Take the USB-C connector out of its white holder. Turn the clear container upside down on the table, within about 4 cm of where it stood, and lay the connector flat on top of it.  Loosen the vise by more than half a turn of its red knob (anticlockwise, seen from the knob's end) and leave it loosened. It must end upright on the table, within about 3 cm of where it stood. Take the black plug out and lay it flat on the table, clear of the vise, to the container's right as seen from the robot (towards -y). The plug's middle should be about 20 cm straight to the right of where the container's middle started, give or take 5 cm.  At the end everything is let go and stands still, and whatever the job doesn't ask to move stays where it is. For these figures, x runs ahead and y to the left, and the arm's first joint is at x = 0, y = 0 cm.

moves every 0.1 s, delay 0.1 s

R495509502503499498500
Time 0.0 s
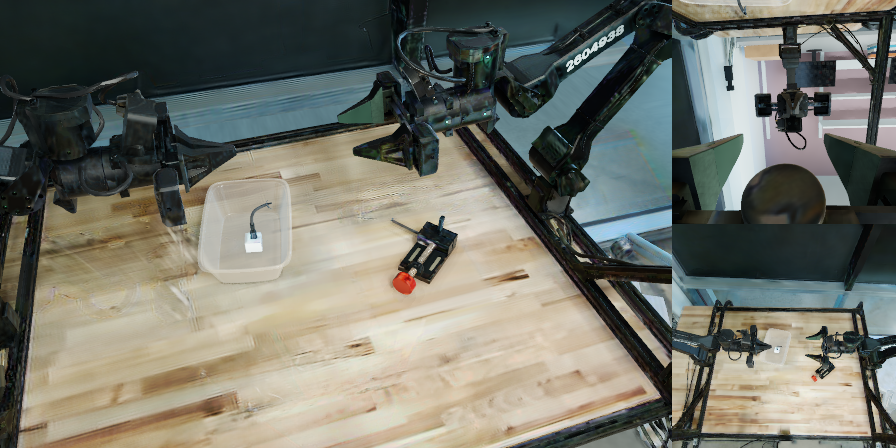C545 R501614405404509474526496403080

R489519504505498497500
R482532506510495493495
R478541507513493490495
R474544508517489486483
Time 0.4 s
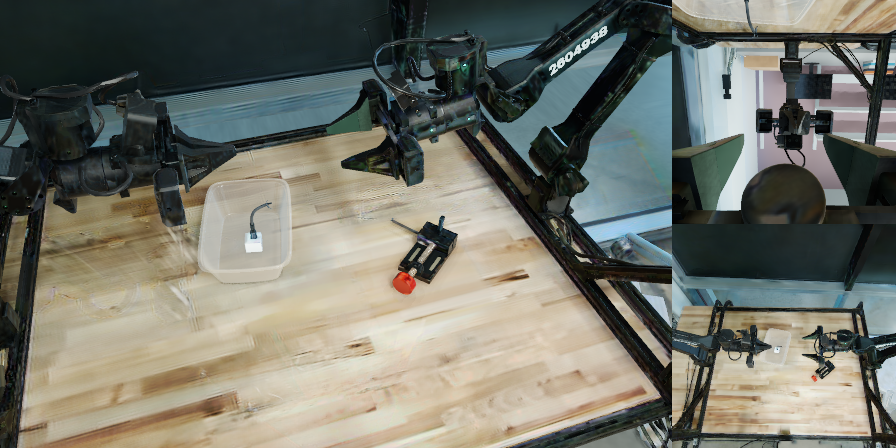C545 R496622407406517471530504405077

R472546510519487484485
R471543510517483483477
R472541511514482482484
R472536511509481484477
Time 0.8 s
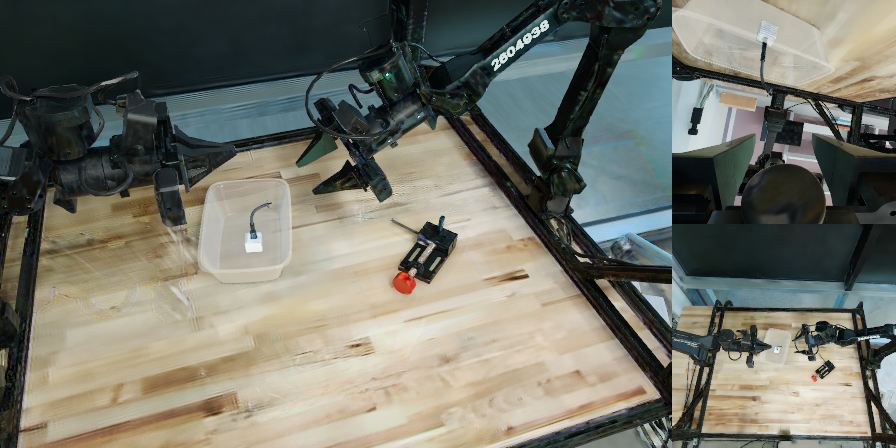C545 R485639412419545461550517415052

R472534510506481485484
R470530510502482487490
R469527511498483488500
R473522511496487492500
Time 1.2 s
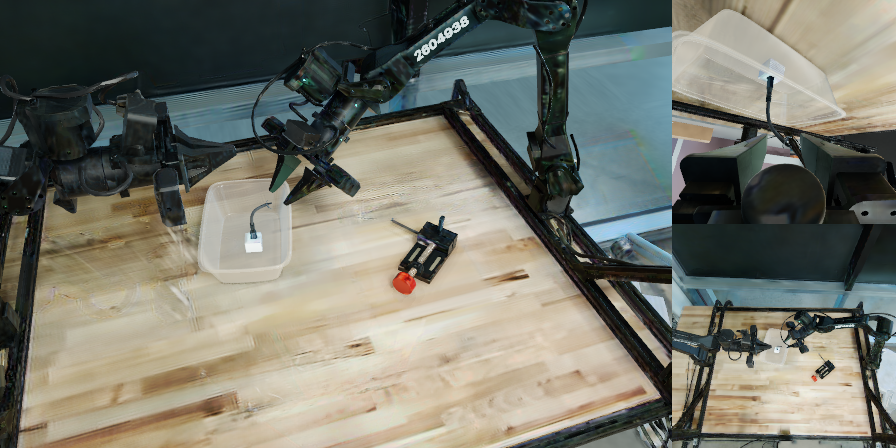C545 R474652417442562447573510432032

R478516509496491495500
R487508505498496498500
R496503502
hold
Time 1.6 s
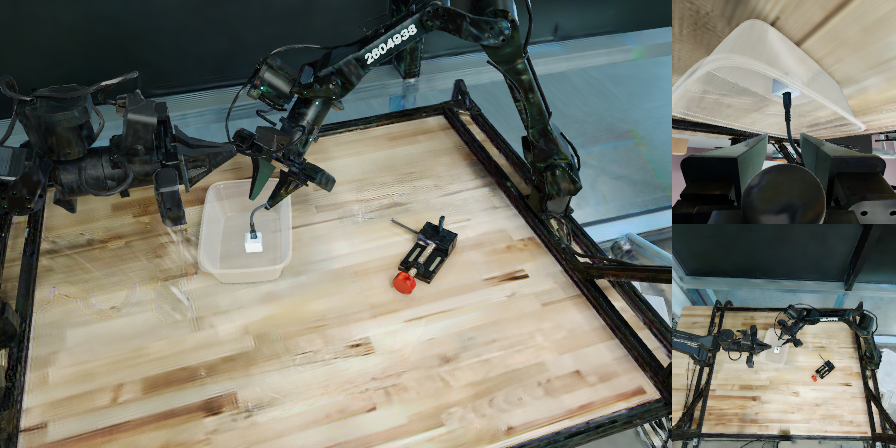C545 R466657420452562438580503440032

R501502500
R501502501
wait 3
R496510494
R492518488500501498500
R490520485
R488517486
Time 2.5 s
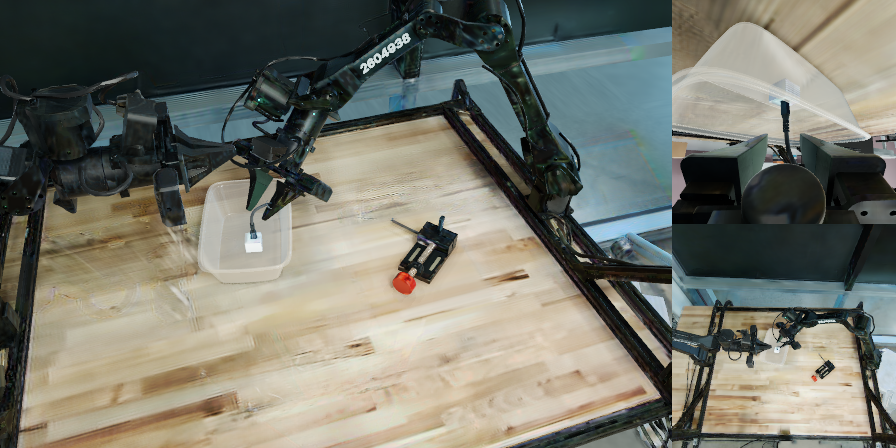C545 R465662417453563439580501440032

R491508492500500501468
R496502498500500501468
R499499501500500500481
R500499500501500500493
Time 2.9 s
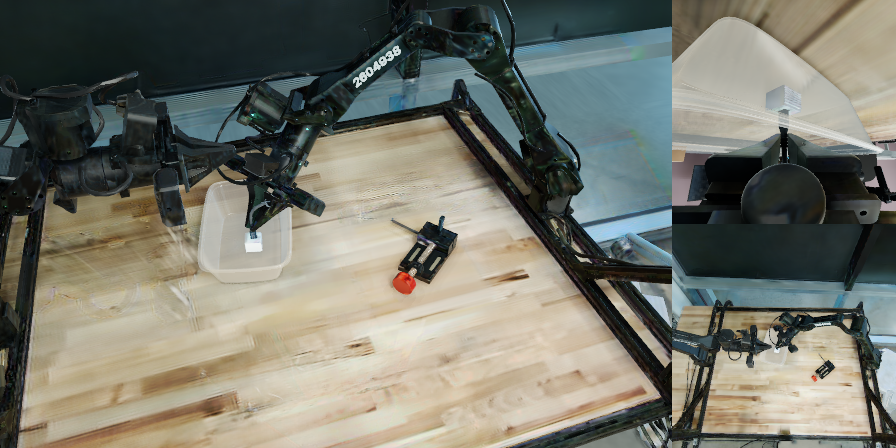C545 R462665414453563439579501439008

R499499500501500501493
R499499501500500500493
hold
hold
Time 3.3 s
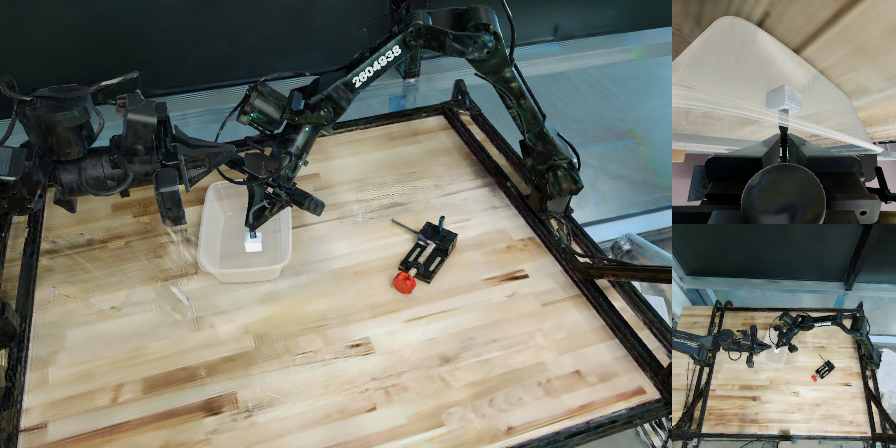C545 R462665414453563439579501439008

hold
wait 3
R500491499
R501482499
R501476499499503498493
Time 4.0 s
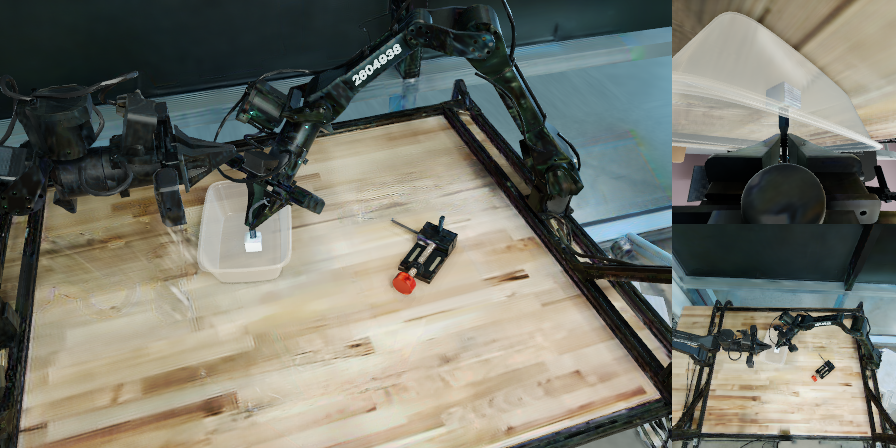C545 R462663414453564439580501439008

R502475499499505496493
R509477503496512489493
R515481506494518483493
R526486511492525476493
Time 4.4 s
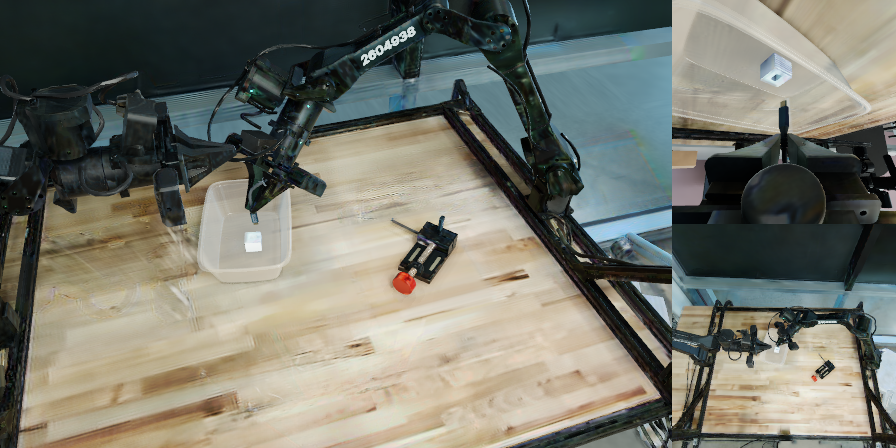C545 R465654414453566442572491431008

R536490515492529472493
R545496521491533468493
R549501524490535467493
R553505526490536467493
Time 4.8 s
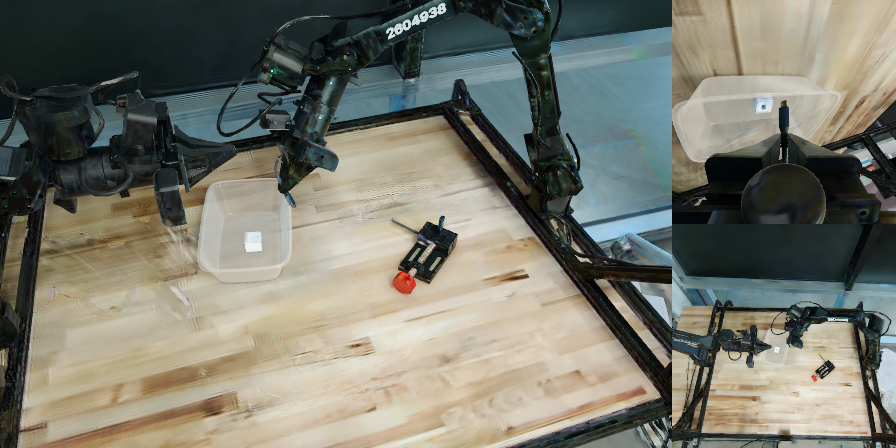C545 R480649420460578453529462412008

R554507525490536467493
R555511525489536466493
R554513524489535466493
R554516525490536466493
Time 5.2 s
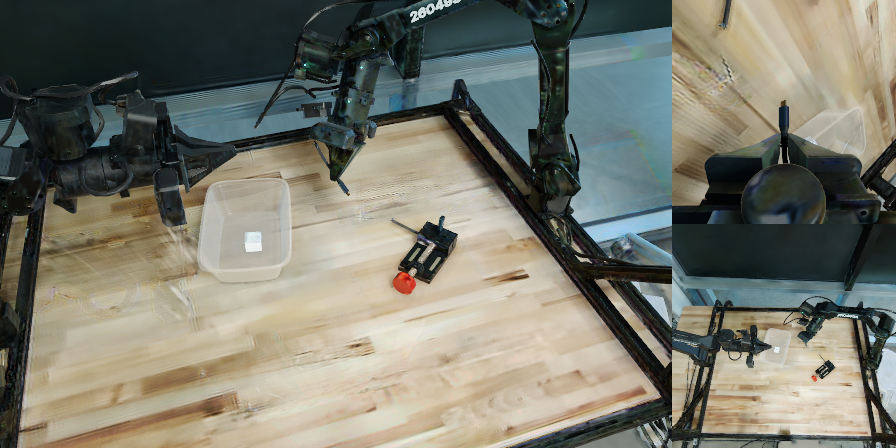C545 R501651429476587457463451421008

R553518524490535466493
R548521521490533468493
R543523519491532470493
R531524514493527475493
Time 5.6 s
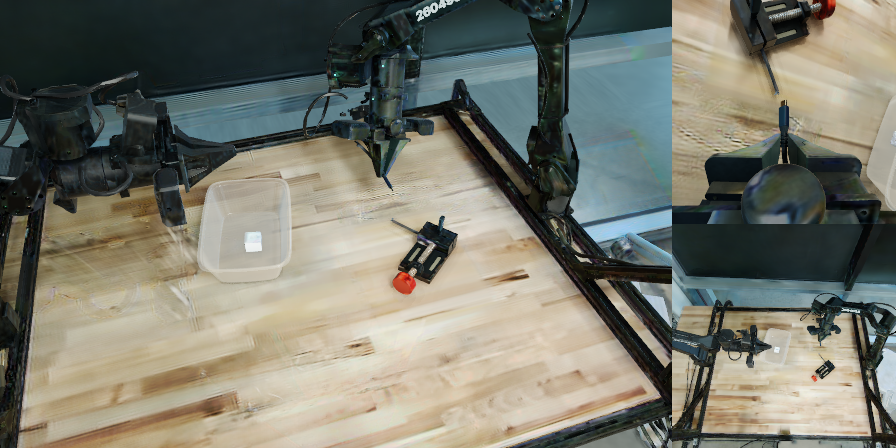C545 R520658438495588452415472456008

R523524509494523478493
R513523504495516485493
R507522502496511489493
R502520501498505495493
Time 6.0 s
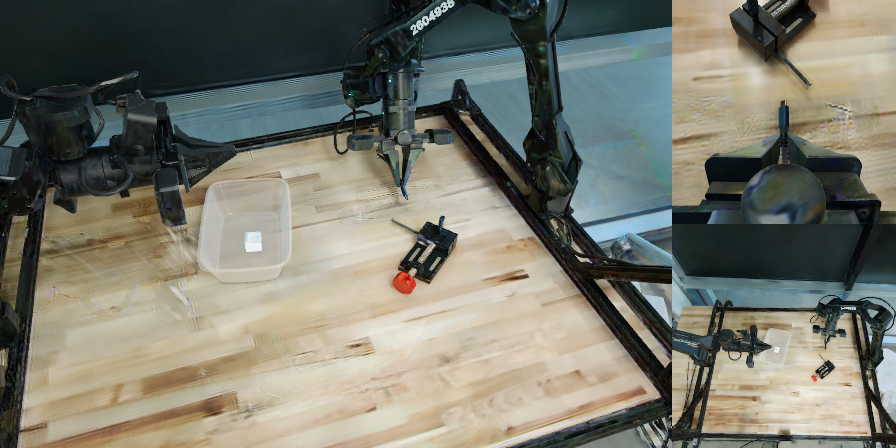C545 R527667442504584446401494485008

R500519500
R501512500500500500523
R500504499500500500523
R500500500500501500518
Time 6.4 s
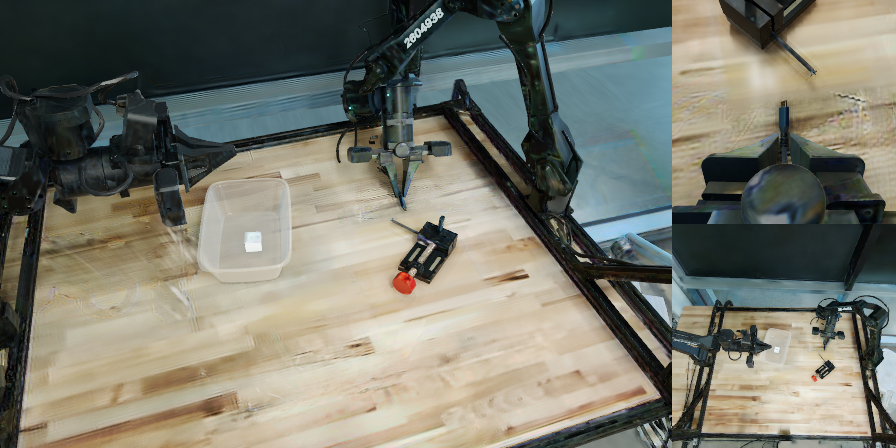C545 R527673442504584446401497487018

hold
hold
hold
hold
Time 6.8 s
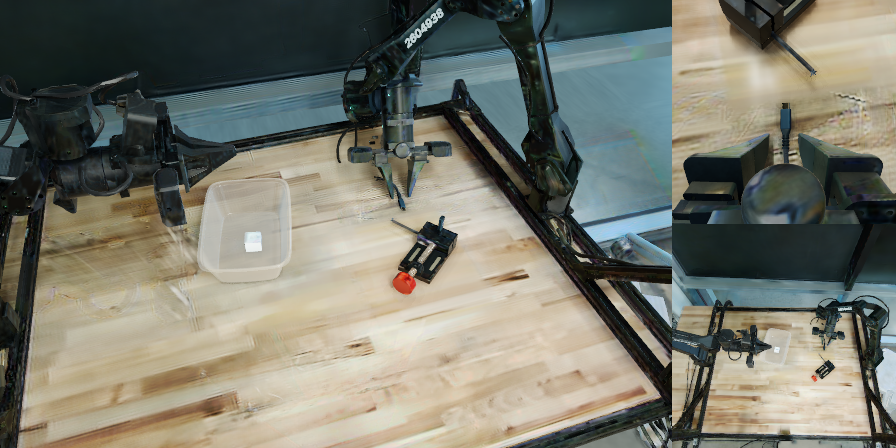C545 R527673442504584446401497488029

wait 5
R500489501
R500478503
R495468504499500502500
R491465503498500504500
R474465497495500508500
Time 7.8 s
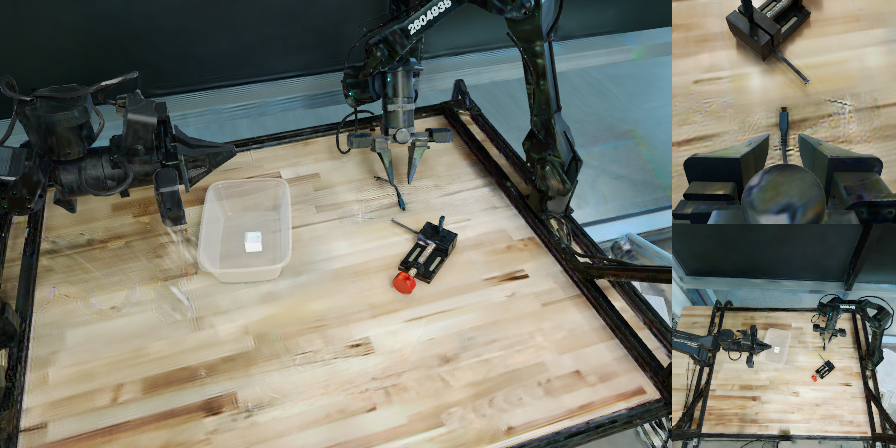C545 R526664443503583445401495488029

R459467493492501510500
R447475488491501511505
R444482486490501510505
R441491485491500508500
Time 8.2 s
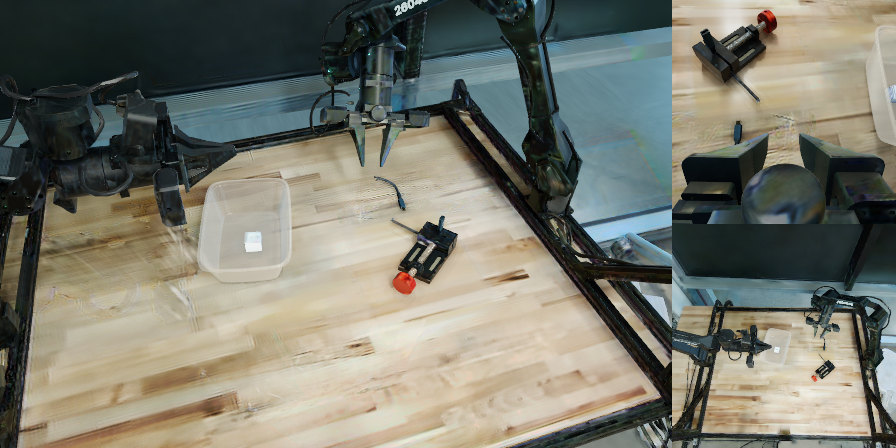C545 R510652440492577436402482490032

R440496485492499507500
R444504487494499506500
R449507488495499505500
R461509491496500503500
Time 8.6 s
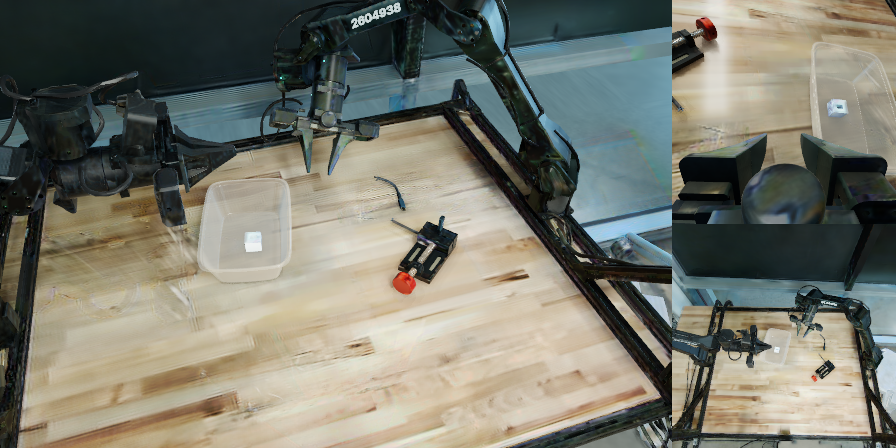C545 R487652434486569429404472492034

R470508493497500502500
R484506496
R494502498
hold
